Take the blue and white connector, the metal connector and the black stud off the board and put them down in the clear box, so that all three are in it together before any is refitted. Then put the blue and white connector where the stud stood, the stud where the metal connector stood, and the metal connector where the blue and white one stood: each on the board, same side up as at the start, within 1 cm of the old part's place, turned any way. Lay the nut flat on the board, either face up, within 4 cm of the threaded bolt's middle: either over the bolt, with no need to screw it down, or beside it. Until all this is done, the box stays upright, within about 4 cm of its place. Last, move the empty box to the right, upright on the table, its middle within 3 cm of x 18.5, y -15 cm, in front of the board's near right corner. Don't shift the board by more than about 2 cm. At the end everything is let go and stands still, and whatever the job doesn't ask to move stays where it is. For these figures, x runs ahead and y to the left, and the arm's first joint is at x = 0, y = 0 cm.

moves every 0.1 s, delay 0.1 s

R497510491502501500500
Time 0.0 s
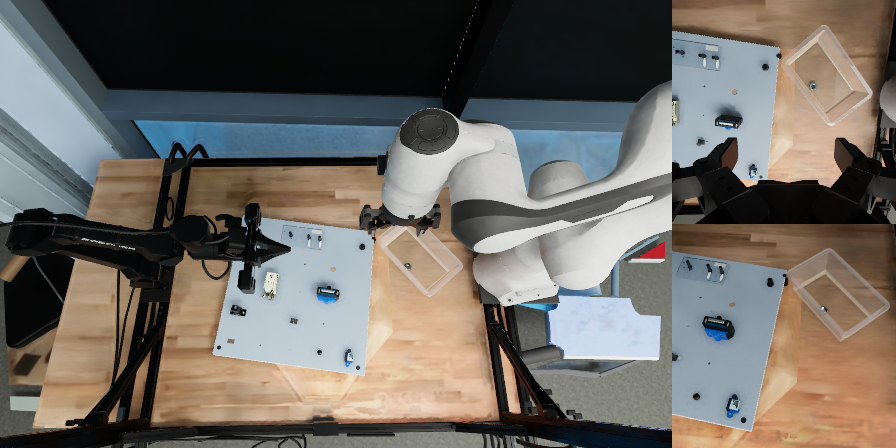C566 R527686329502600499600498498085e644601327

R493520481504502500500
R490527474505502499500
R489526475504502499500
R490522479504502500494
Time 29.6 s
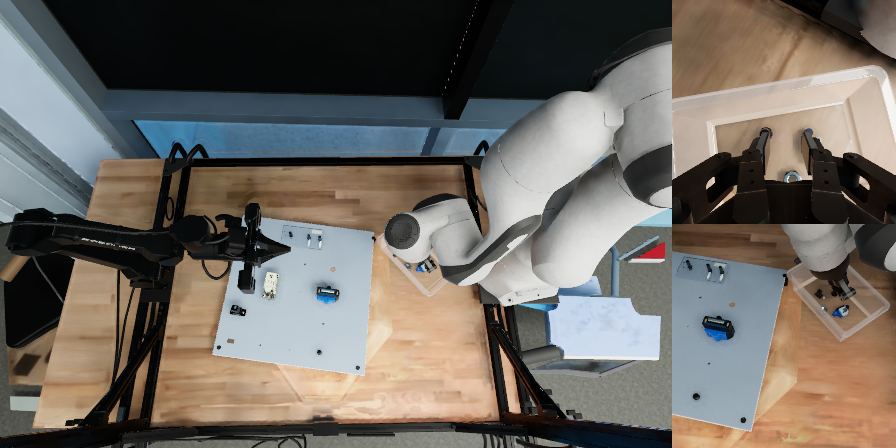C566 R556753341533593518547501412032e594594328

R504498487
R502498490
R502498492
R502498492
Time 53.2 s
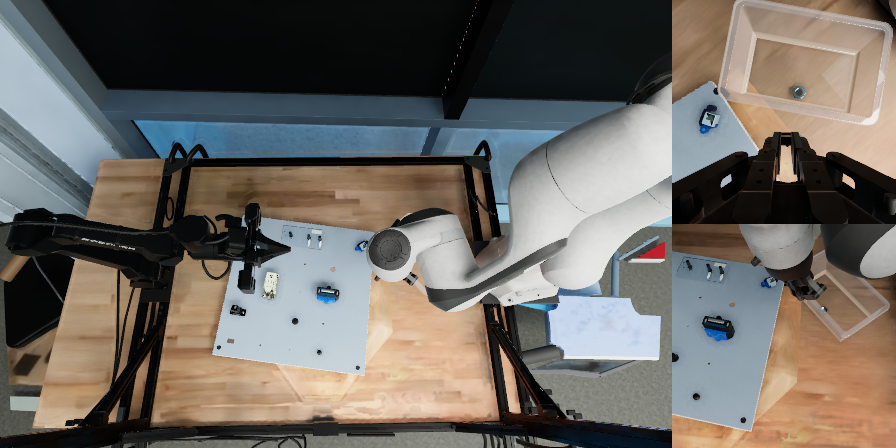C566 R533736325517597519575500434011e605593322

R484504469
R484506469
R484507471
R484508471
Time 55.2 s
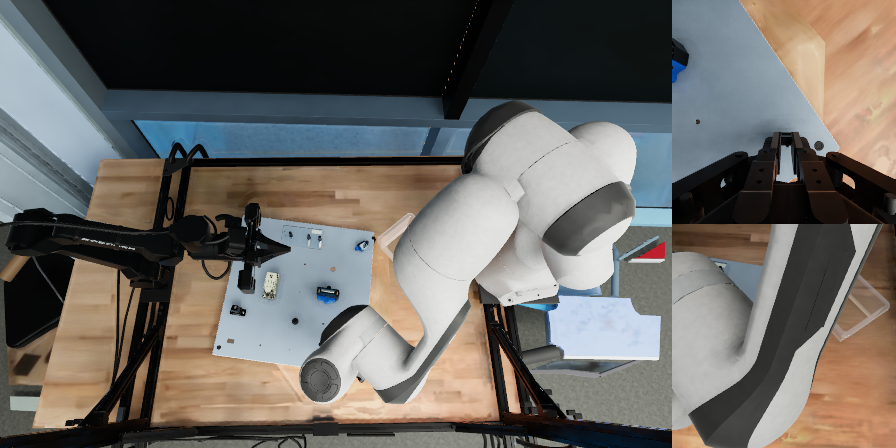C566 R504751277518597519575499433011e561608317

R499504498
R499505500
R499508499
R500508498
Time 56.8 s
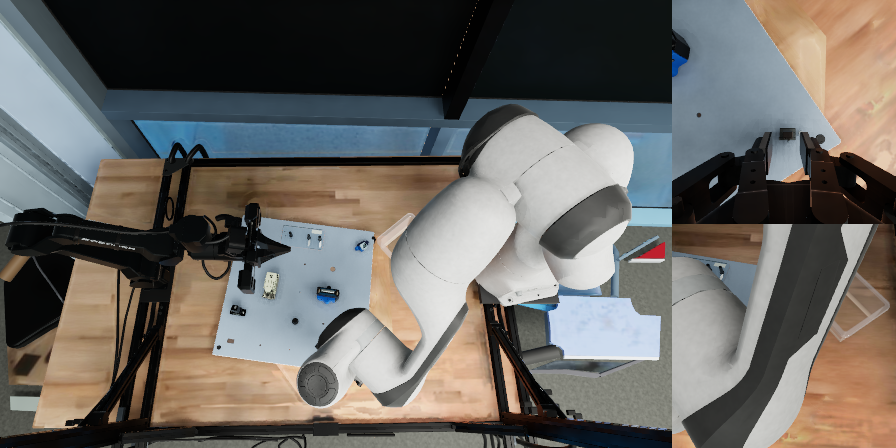C566 R503749276518597519574500433027e562608317

R523485532496502499500
R520489527497501500500
R520491523497501500500
R521492524497501500500
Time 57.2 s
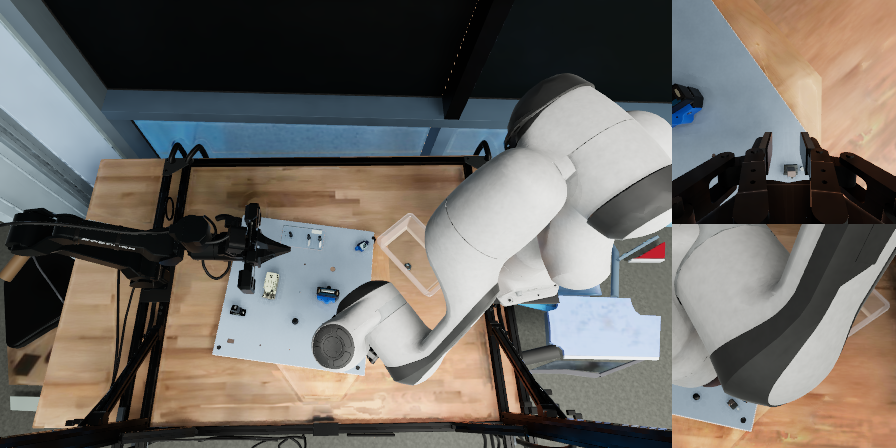C566 R510743286518597516573497431027e573601320

R520492528497501500500
R519492526497501500500
R519491525497502500500
R519491526497502500500
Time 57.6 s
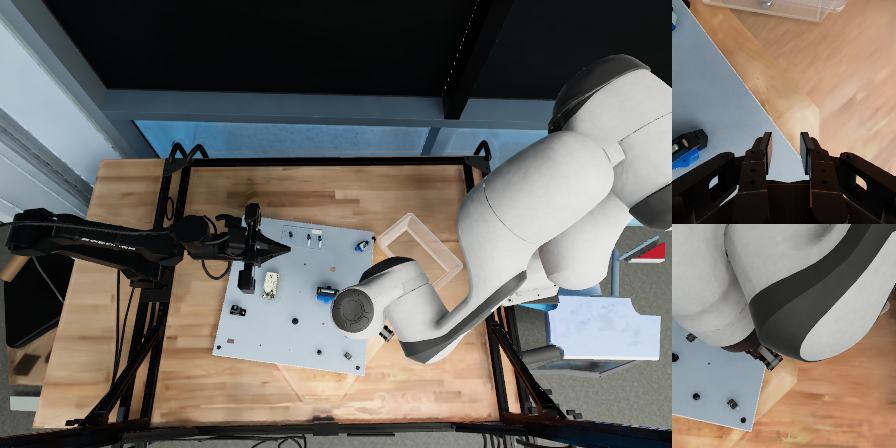C566 R519739297519598511571494430027e587596321

R520492527497501500500
R520493526497501500500
R520493526497501500500
R519493526497502499500
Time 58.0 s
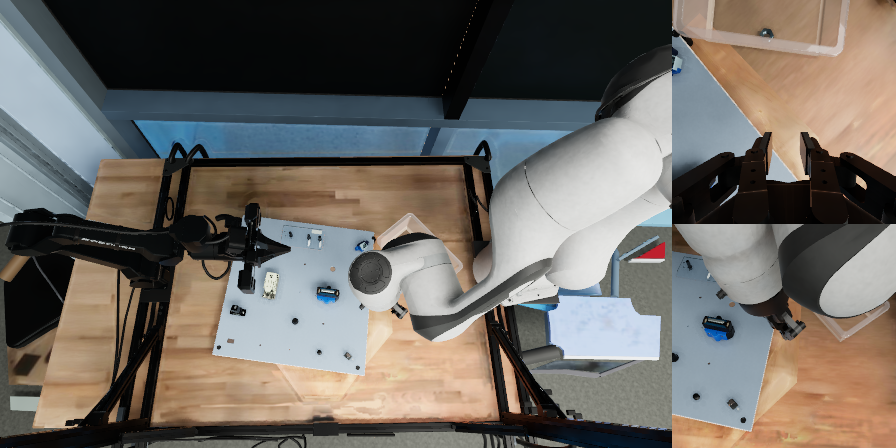C566 R527736308519598507569492429027e599593321

R520494527497502499504
R520495527497501500500
R520498527497501500500
R520500527497501500500
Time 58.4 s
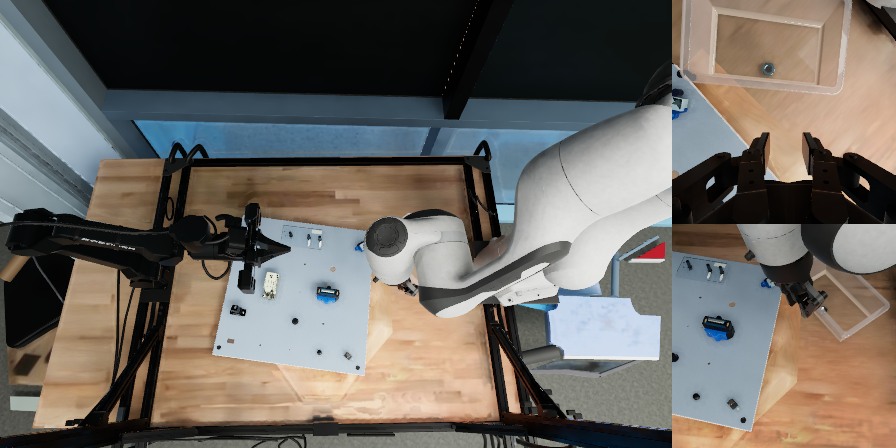C566 R535734318519598503568489427031e610593322

R519504527497502499500
R520507527497502499500
R519513525
R516518523498501500500
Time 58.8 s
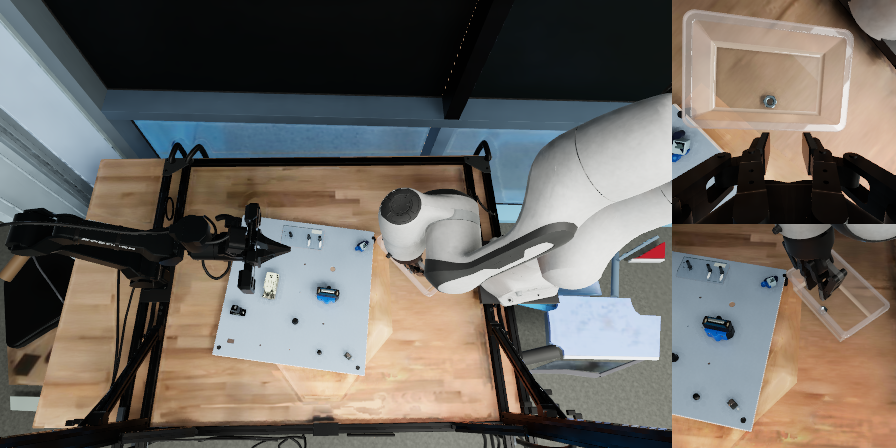C566 R543736329521598498565485426031e616593323

R509513514
R505514509498500500500
R504515506
R506519508499501499500
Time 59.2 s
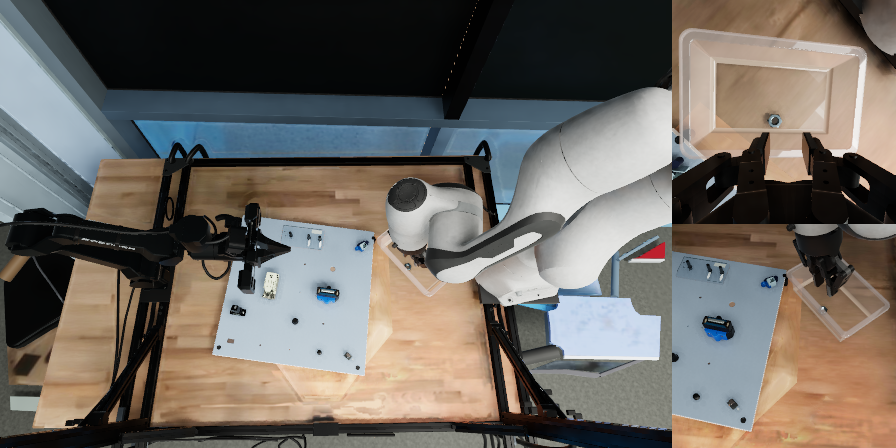C566 R547740334521598496565483426031e613593324

R504513506
R501509504
R501508502499500501500
R502511502
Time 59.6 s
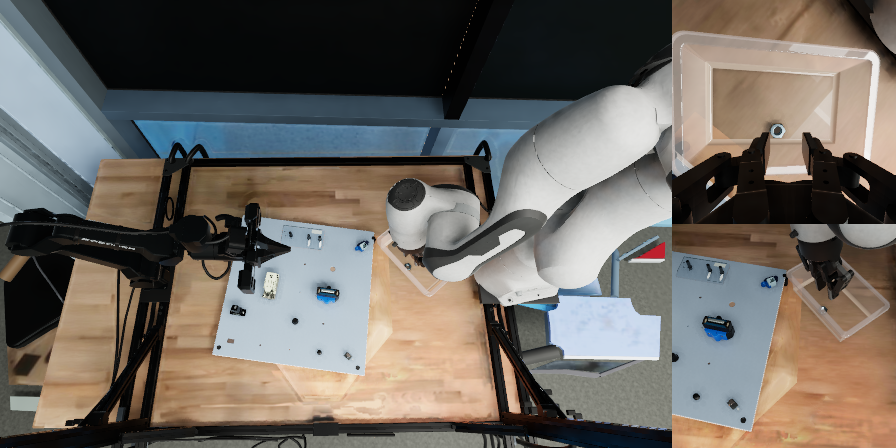C566 R548746336521598495564482425031e605592326

R502510501
R501507501
R501507501
R501508501
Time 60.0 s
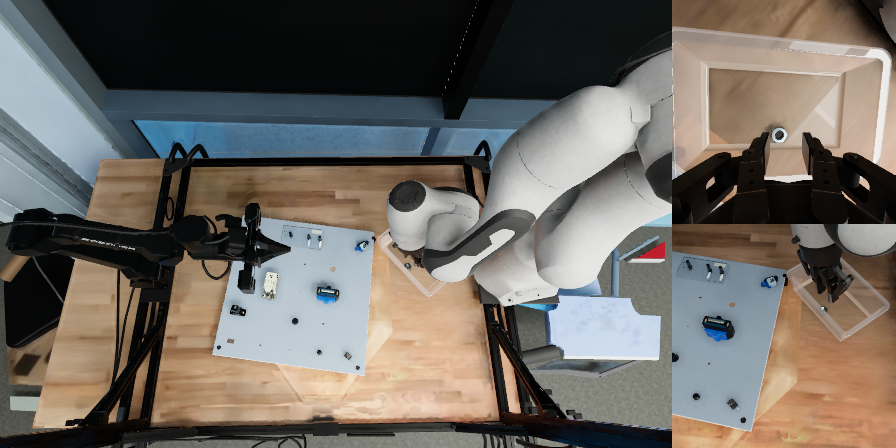C566 R549750336521598494564482425031e600593328

R501506501
R500503501
hold
hold
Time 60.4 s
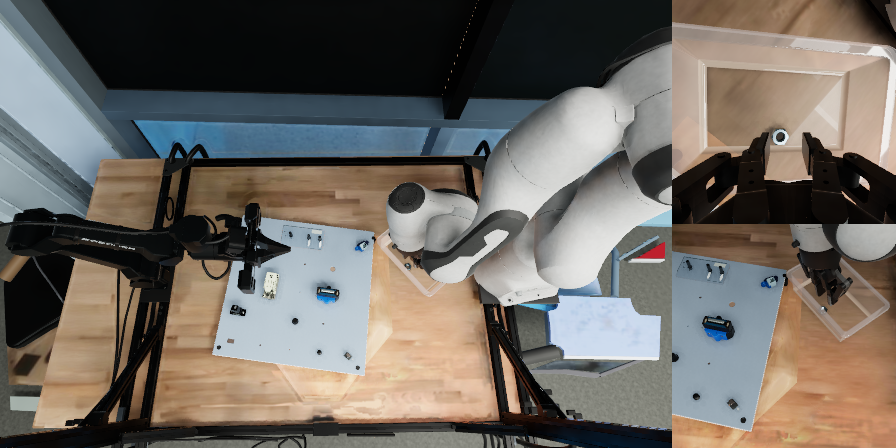C566 R549752336520598494564482425031e597593328

hold
hold
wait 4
R500508500
R500515500499501501500
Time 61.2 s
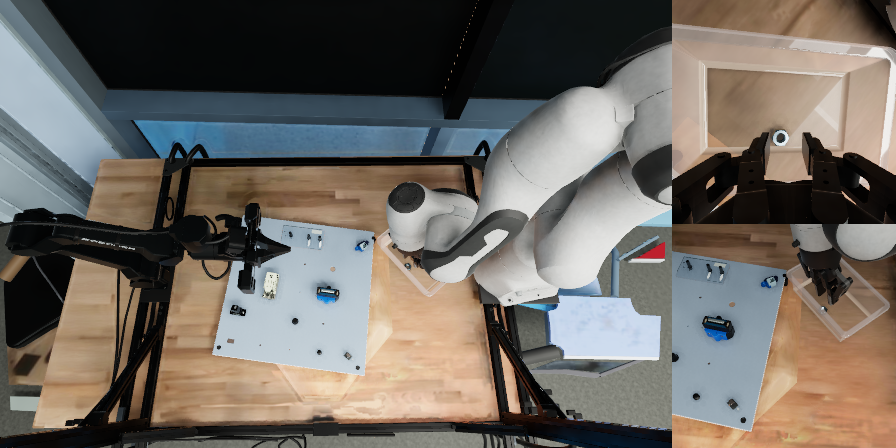C566 R549752336521598494564482425031e595593329

R499518500
R499513500
R498507500
R499506500
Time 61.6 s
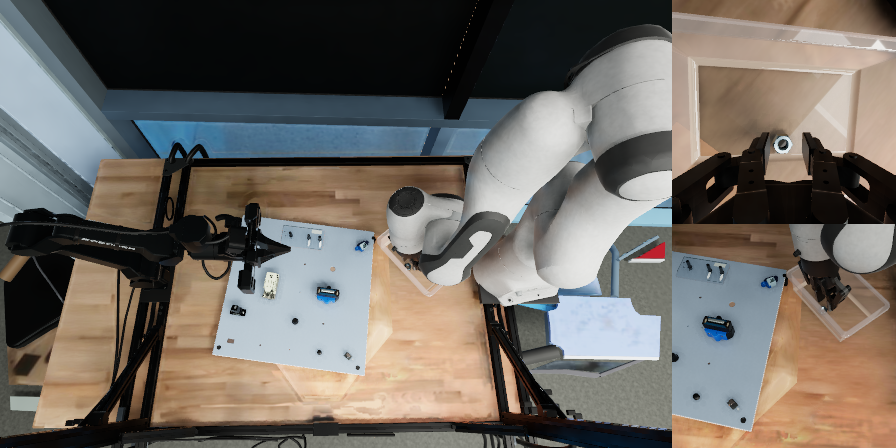C566 R549758336520598493564482425031e587595331

R499507500
R499508500
R499508500
R499507501
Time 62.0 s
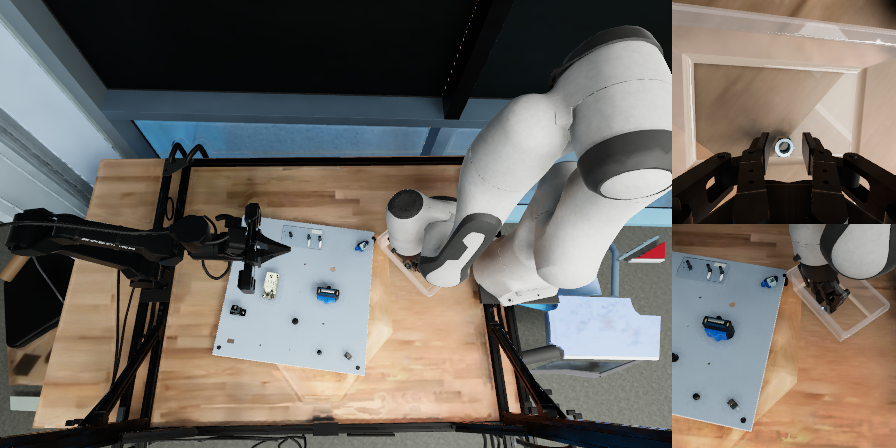C566 R549761336520598493564482425031e583596332

R499504501501500501470
R498501501501500501470
R499500500500500500473
R500500500500500500479
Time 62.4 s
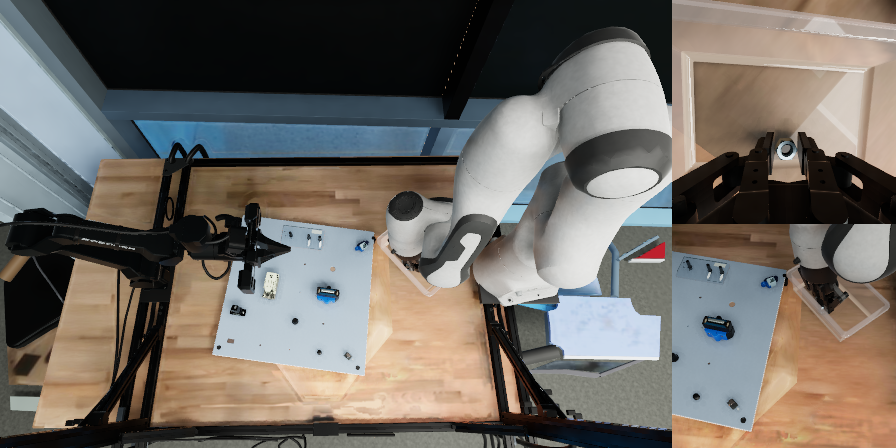C566 R549762336519598494564483425022e580597333

R500500500500500500479
R500500500500500500479
hold
R500491500
R500483500
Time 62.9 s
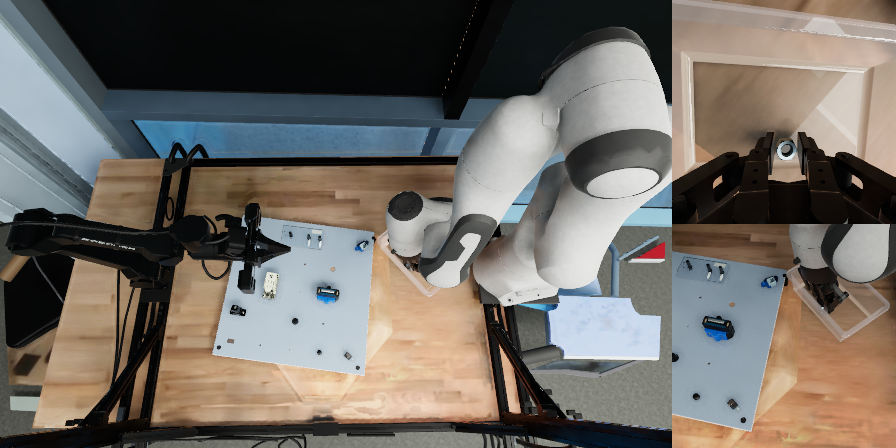C566 R549762336519598493564482425022e582597333

R500466499500499499490
R501456499500499498490
R497452496500499498490
R494454493500498499490
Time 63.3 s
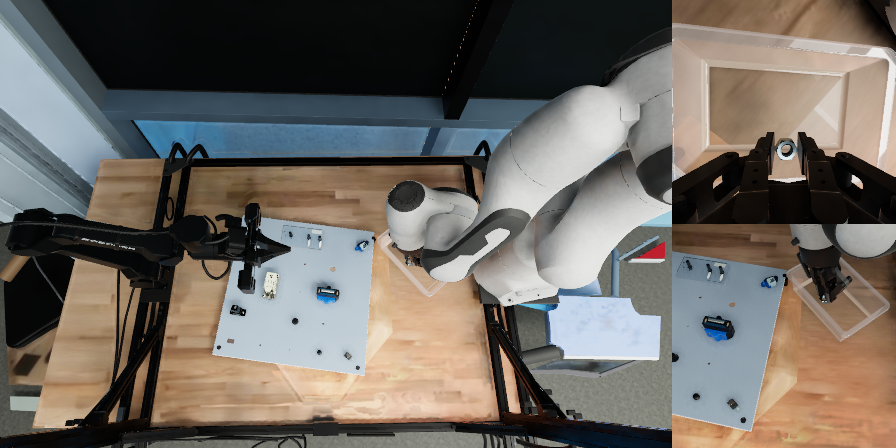C566 R548748336521598494565482426022e600593328

R486471485
R479483480500499500490
R475495477500498501490
R475498477
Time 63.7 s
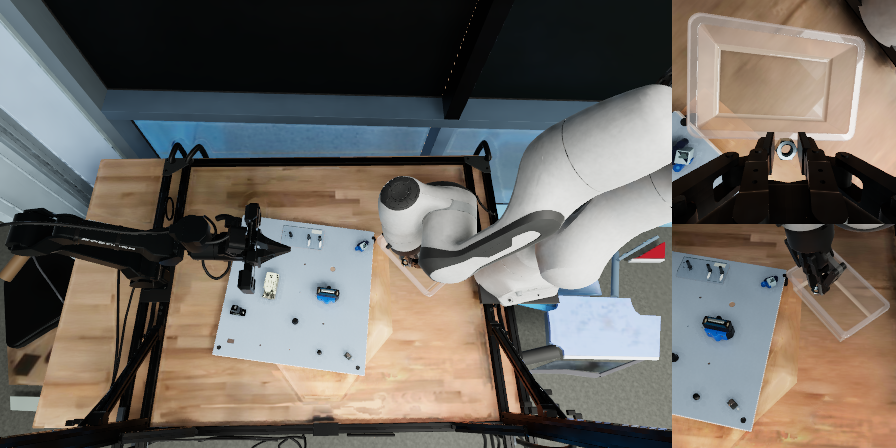C566 R541737330520598495567482428022e612593324

R476501478499499500490
R475503478499498500490
R474504478
R475503477500499500490
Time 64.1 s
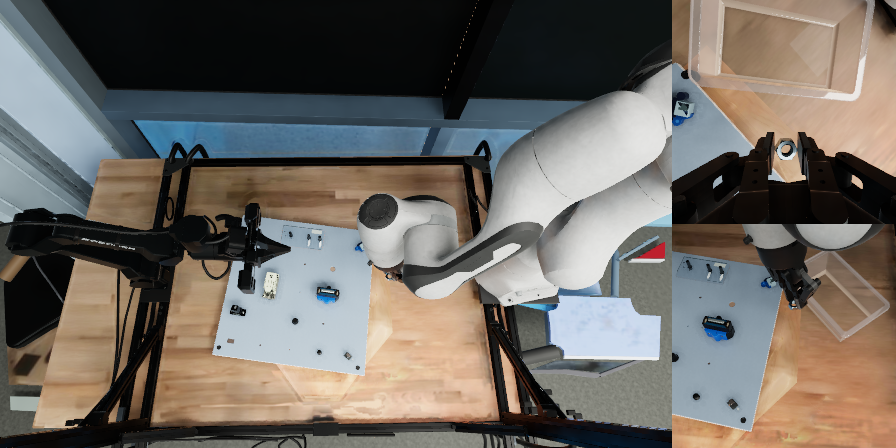C566 R531738322520598494569482430022e602593325

R475503478500498500490
R474503479
R474504479501498500490
R475503478
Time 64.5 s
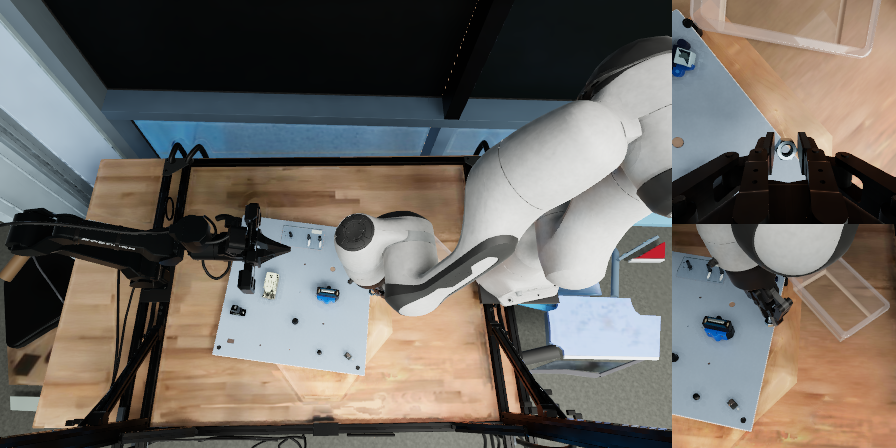C566 R521739314520598495570482431022e592594325

R475503478500498500490
R475503479
R475503479500499499490
R475503478501498499490
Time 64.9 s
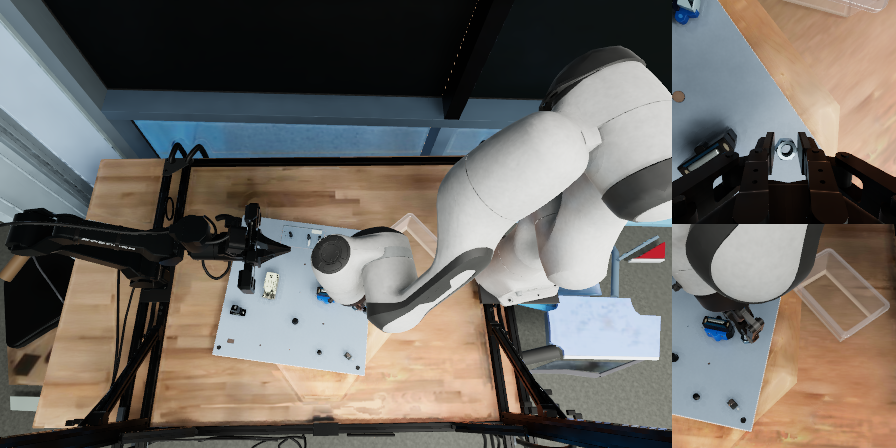C566 R509740305519598495572482433022e581597325

R474503478
R474503479501498500490
R475503479
R475503478500498500490
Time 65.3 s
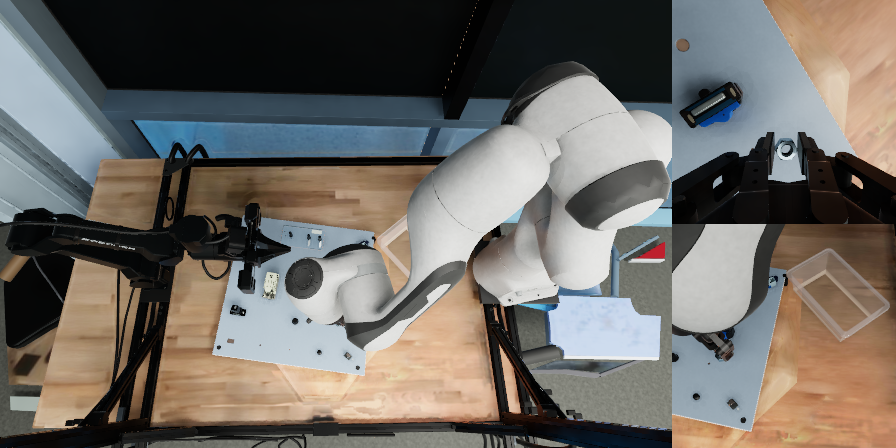C566 R498742296520598496574483435022e571602324

R477508480
R480512484500499499490
R486511489
R493510495
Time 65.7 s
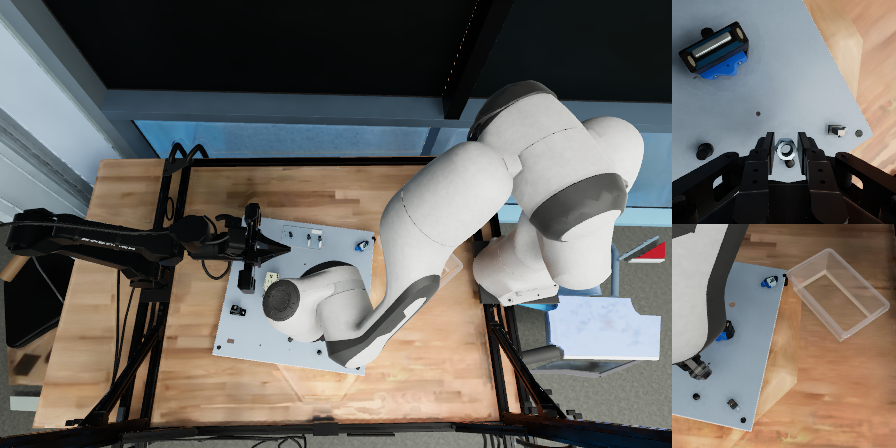C566 R490746289520598496575482436022e562607322

R498510499501499500490
R500513501
R498512500
R498508500
